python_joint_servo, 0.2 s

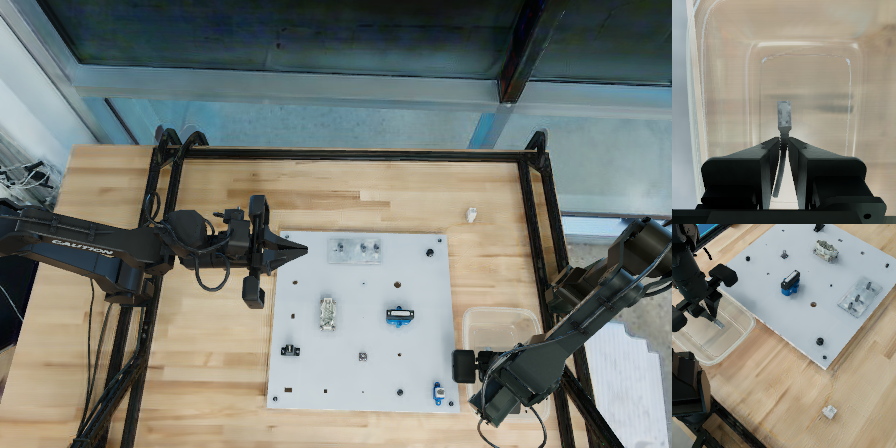R joints 46 94 47 -51 7 -43, 166 141 28, -1 -17 -98, -100 1 0, 7. Camera 481 294 1052, 1 -41 -91, -100 -2 0
arm.servo_j([0.805, 1.632, 0.823, -0.889, 0.122, -0.747])
arm.gripper.move(0.007)

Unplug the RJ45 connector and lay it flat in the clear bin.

arm.servo_j([0.807, 1.655, 0.817, -0.869, 0.123, -0.742])
arm.gripper.move(0.000)
